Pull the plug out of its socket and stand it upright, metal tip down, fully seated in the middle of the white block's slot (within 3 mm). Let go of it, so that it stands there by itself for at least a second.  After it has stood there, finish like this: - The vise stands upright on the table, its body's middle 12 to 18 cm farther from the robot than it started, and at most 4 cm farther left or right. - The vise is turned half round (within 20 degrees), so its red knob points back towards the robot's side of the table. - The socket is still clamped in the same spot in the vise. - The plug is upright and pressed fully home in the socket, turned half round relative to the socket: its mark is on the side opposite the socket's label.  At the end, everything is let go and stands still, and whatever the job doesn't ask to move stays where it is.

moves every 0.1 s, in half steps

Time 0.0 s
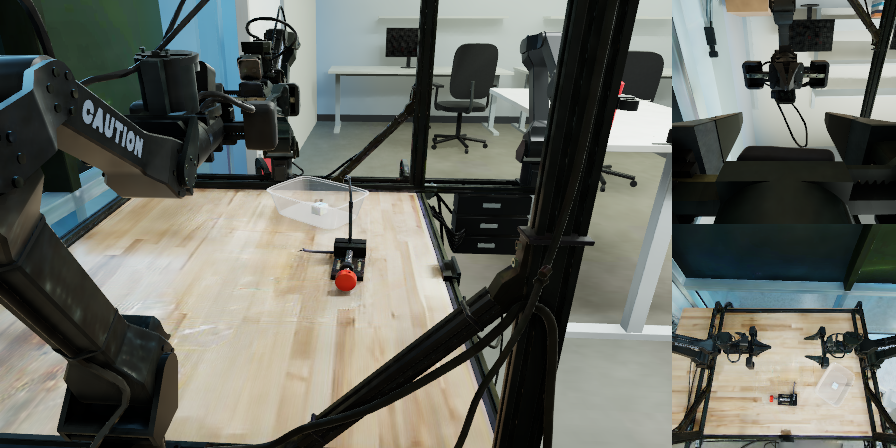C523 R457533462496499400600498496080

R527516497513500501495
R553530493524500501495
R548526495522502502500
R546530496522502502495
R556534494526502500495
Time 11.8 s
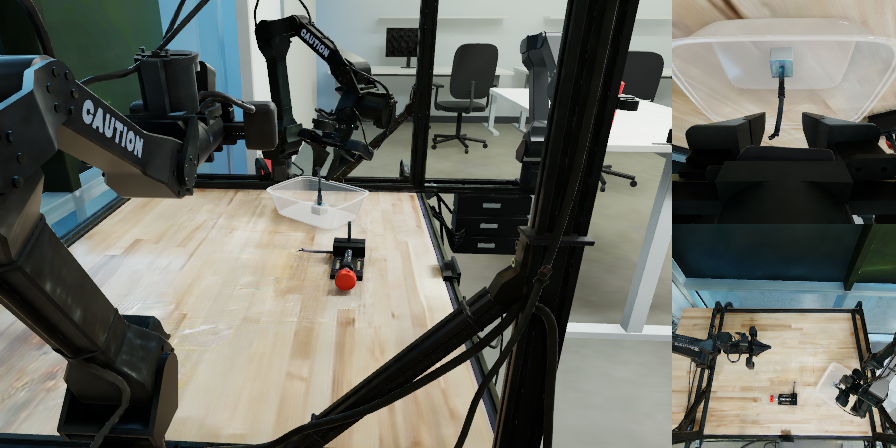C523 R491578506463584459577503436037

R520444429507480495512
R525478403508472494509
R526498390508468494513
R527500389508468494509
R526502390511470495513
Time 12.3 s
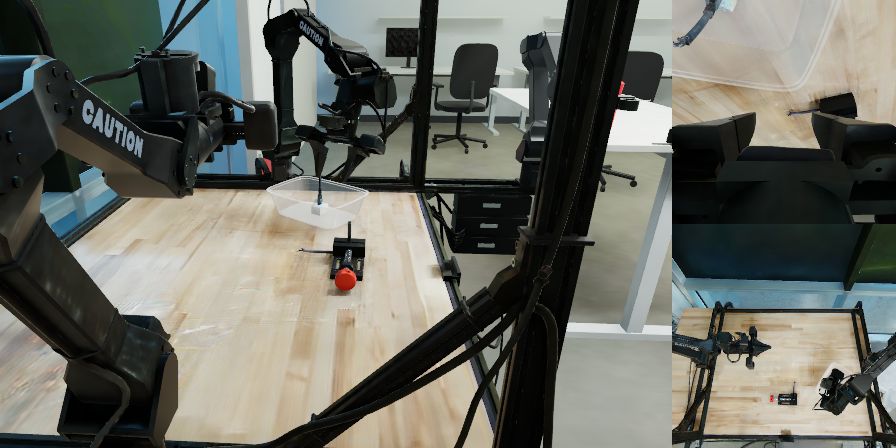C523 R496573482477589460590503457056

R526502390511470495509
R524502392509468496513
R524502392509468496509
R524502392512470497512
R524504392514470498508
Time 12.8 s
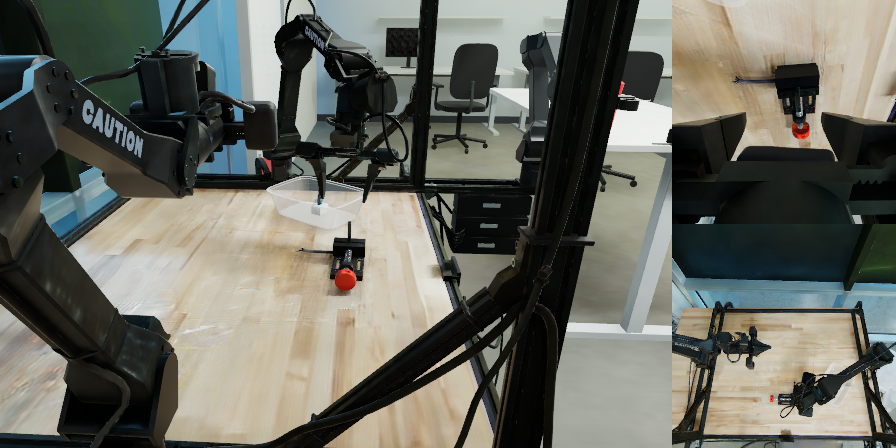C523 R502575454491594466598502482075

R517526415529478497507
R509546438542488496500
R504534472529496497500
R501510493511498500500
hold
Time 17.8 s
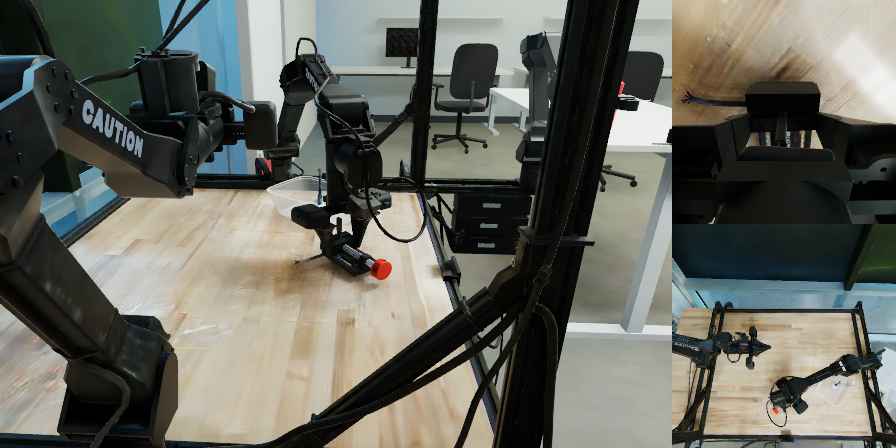C523 R502595447503600497578500563058

R492500501502438499490
R494500500502436499490
R494500502501434502490
R494502502501434502490
R494502502500434500490
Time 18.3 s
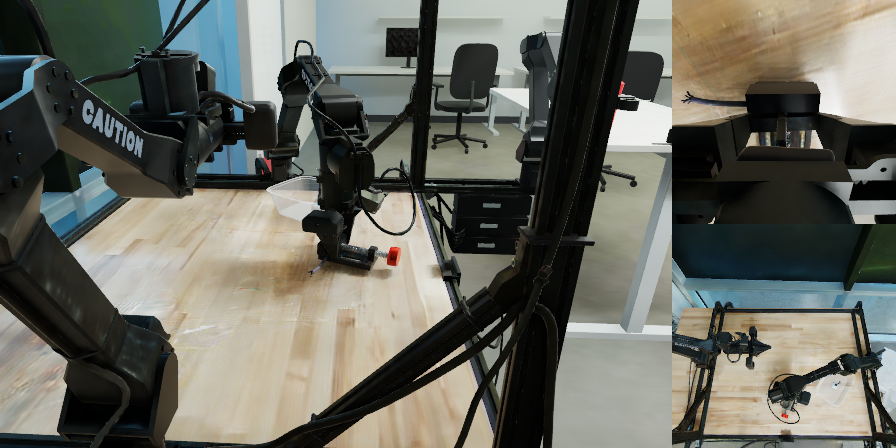C523 R500595447505600501532498595058

R494502502500434500490
R492502501501432502490
R493504503501432502490
R494506502501432502490
R494508502501432502490
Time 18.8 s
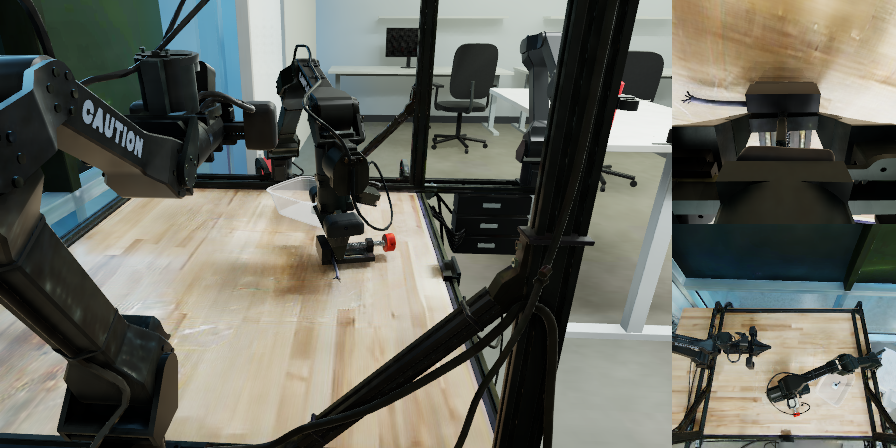C523 R498596447504600504474497596058

R494510500501434502490
R494512502501436502490
R494510502500438500506
R496508502500438500500
R497506499495440504500
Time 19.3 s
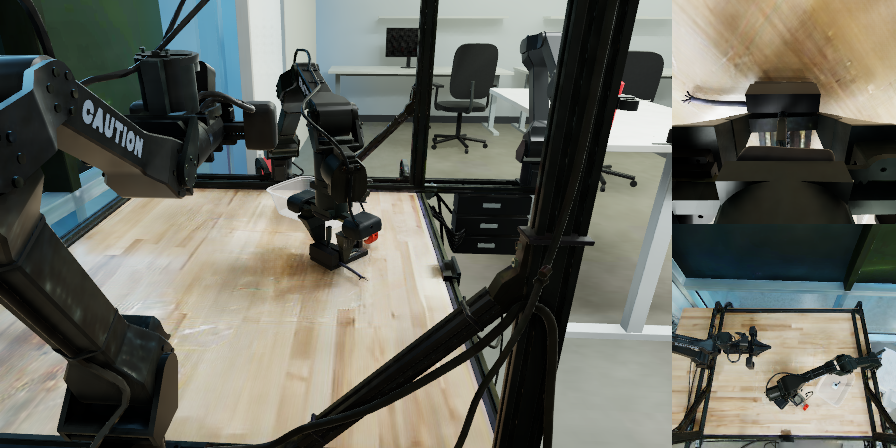C523 R496597447502600507427497568058

R498504496492442508500
R498502486489446509500
R498502475486448508500
R496502465482452508500
R496502458482454508500
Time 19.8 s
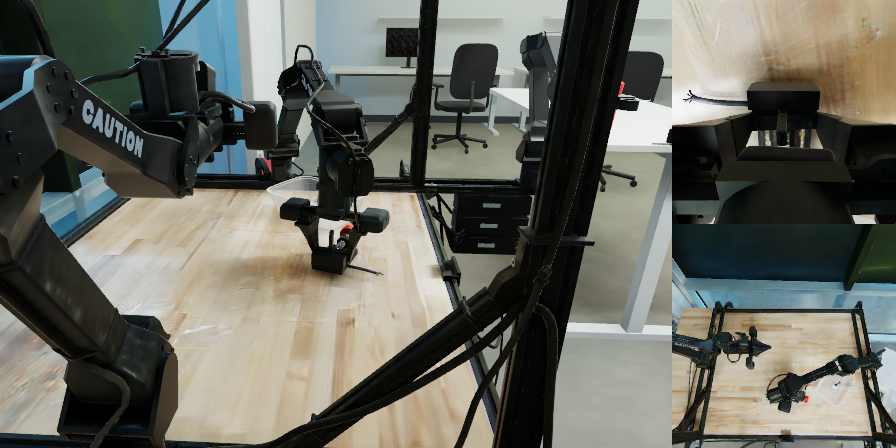C523 R496597441497600494404499529058

R497502451479458507500
R497502447478460505500
R497504445477476503500
R496504443477492503500
R495502441477502503500
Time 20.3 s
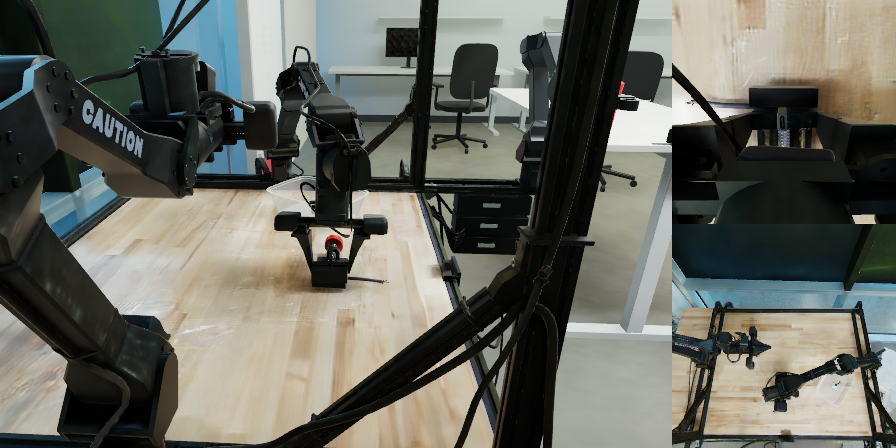C523 R496597427497596474400499507058

R496502439477502503500
R495504441477500501500
R496506443479500502500
R497506447481500501500
R496504450481500501500
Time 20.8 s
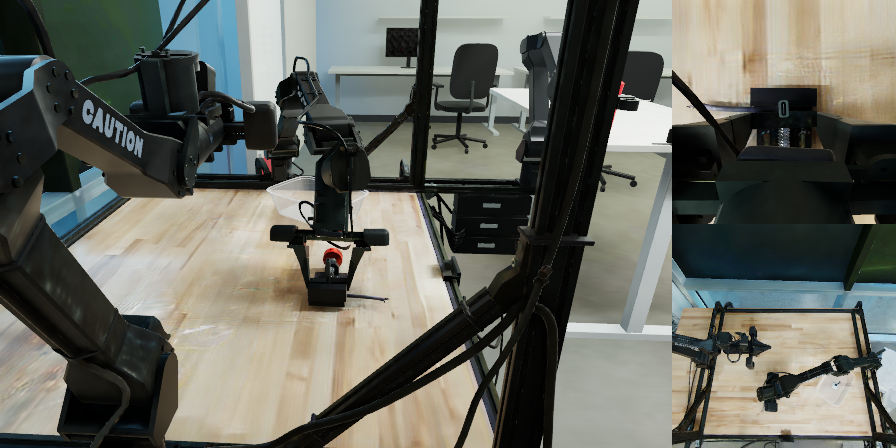C523 R495596412496589455400499508059

R497506456482500503500
R496508458484500502500
R498508468487500501500
R496510476489500500500
R497508488
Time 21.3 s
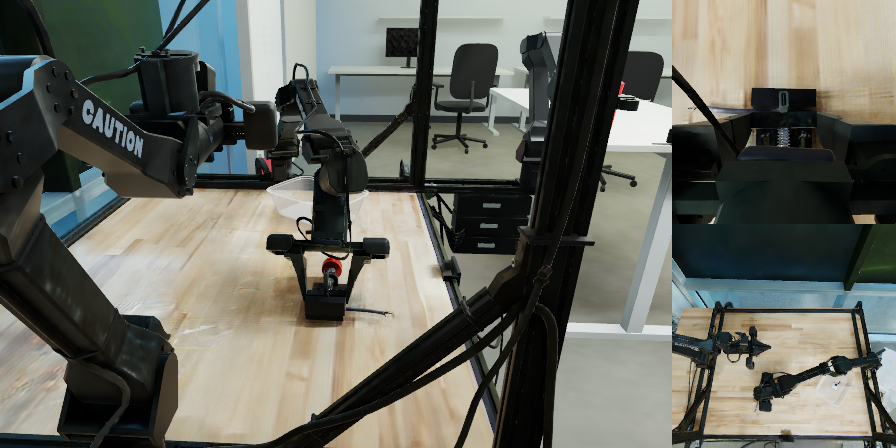C523 R494596403496583444400500507059

R499512498
R499510503
R500510504
R500510504
R499510503
R501510502
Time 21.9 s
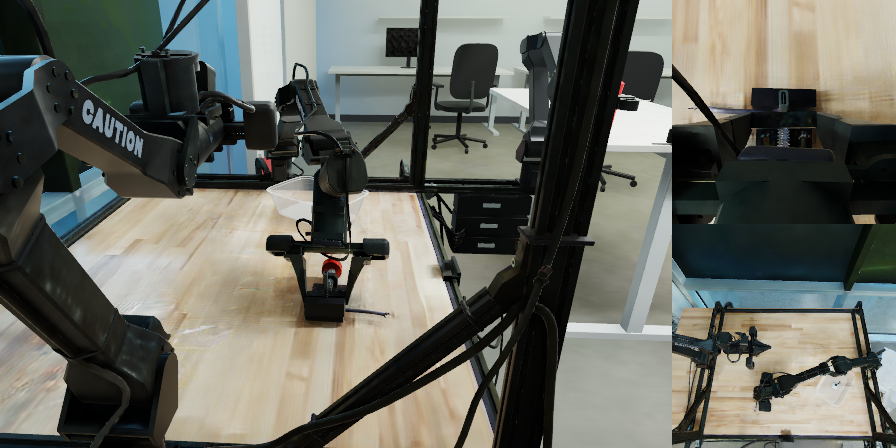C523 R494596403496582443400500507059

R501508502
R498504501
R499506503
hold
R501504502
R498504501
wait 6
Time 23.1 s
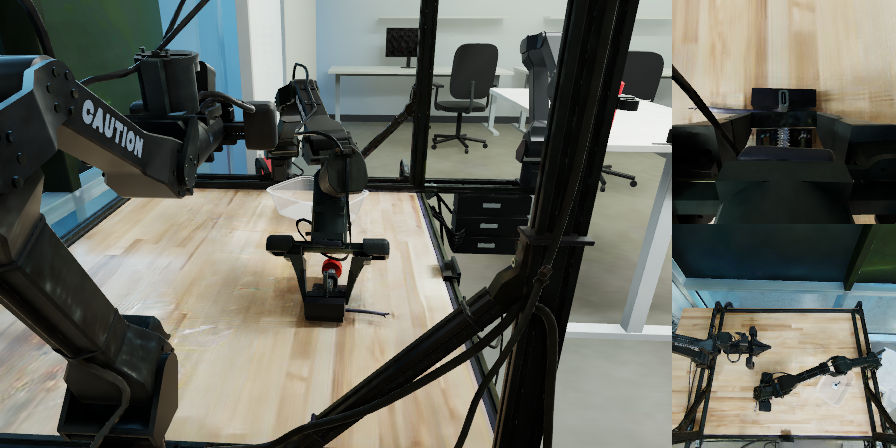C523 R494596403495582443400500507059

R500502500501500502522
R503502501501500502522
R502498499500500500515
R503488497
R501492497
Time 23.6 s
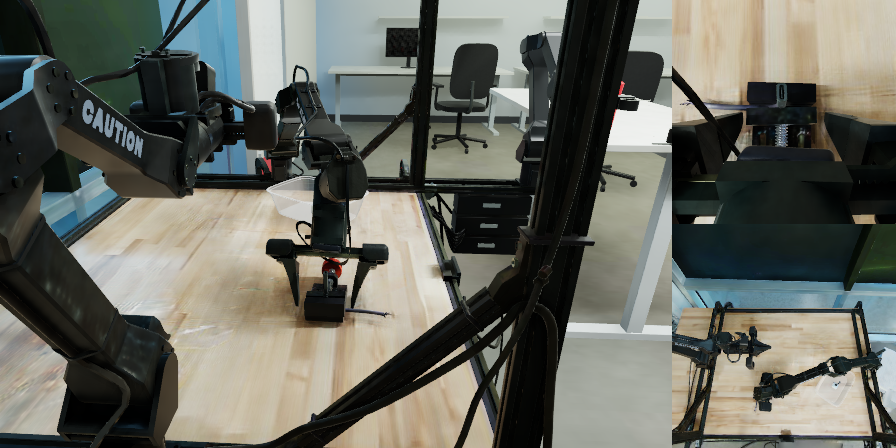C523 R494598403494583445400498508079

R502494499
hold
R500458522
R503416544
R502408568500524485500
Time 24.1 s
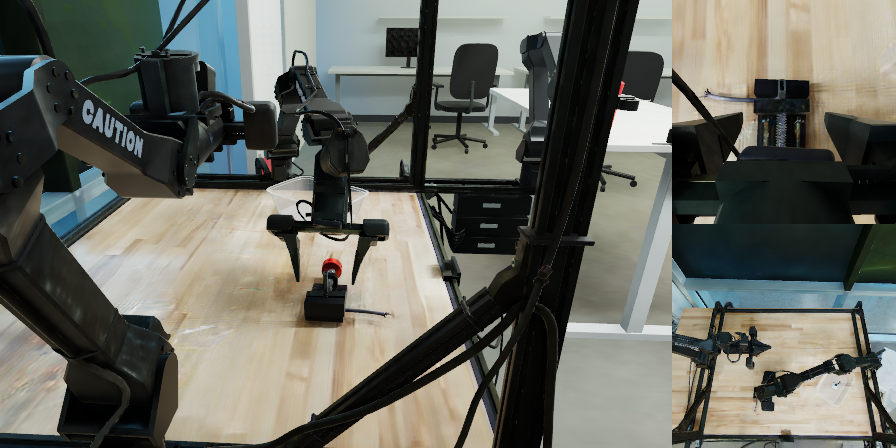C523 R494587409494583445400499509079

R500426584502546473500
R499458596503572460494
R498474598502584454494
R496482599501592450492
R496482599501592450495
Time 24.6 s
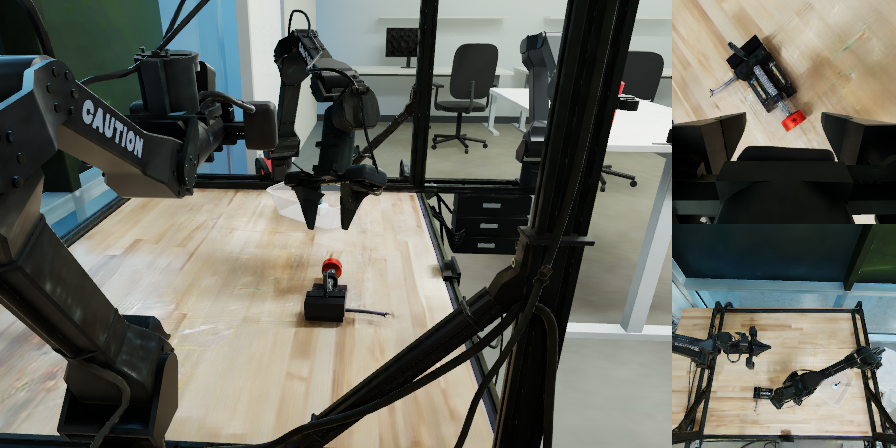C523 R494577433488586451433529568072

R498480598497594451493
R496484599498594453495
R496484599495594457494
R496486599493594457500
R497488601487594458494
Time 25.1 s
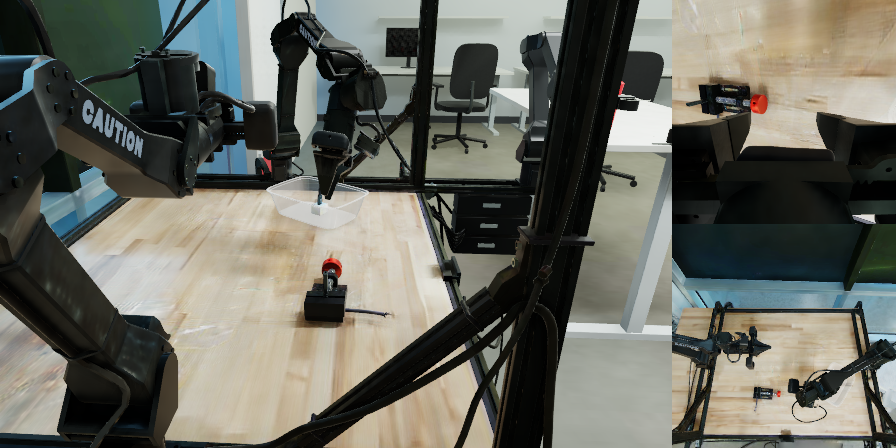C523 R493572458481589458517545587063

R498492600481596460495
R497496601476594462493
R496498599470594465500
R494502600466592464494
R497502601462590466500
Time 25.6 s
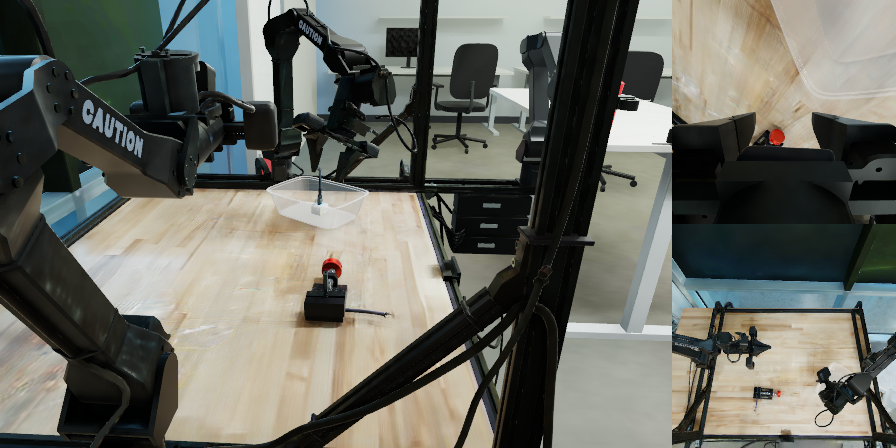C523 R493571483471584454584546530053

R495502602460590467495
R495502602459588465500
R494508600455586465494
R495516597452584464495
R496544569462562472494
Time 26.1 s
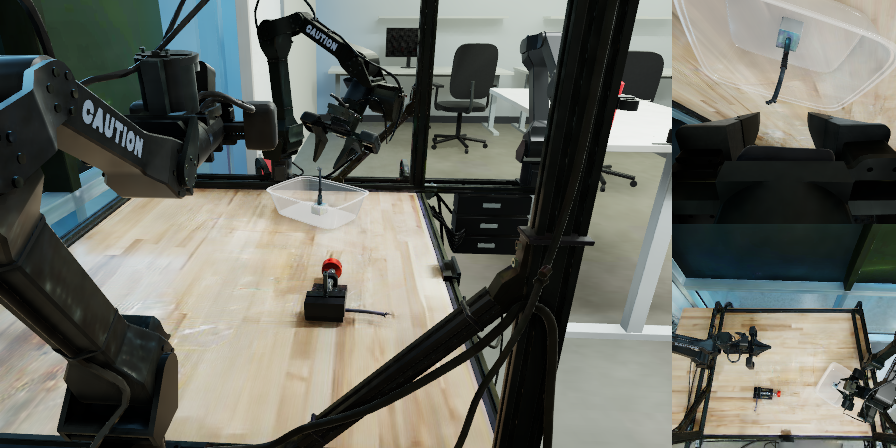C523 R492572506457575449587520455046

R498568542473542481500
R499582518484522492500
R501582508487514495500
R497548503495506498500
R501514502
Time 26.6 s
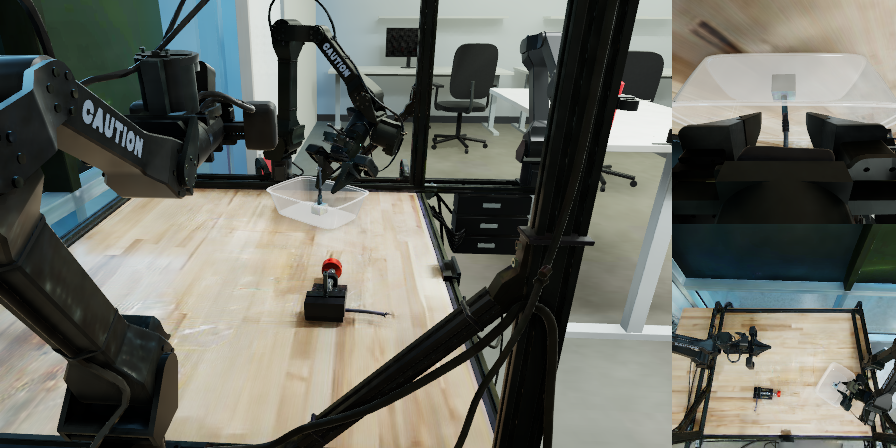C523 R492588511453570446576502436043

hold
hold
hold
R494516485500500500482
R487528475500500500482
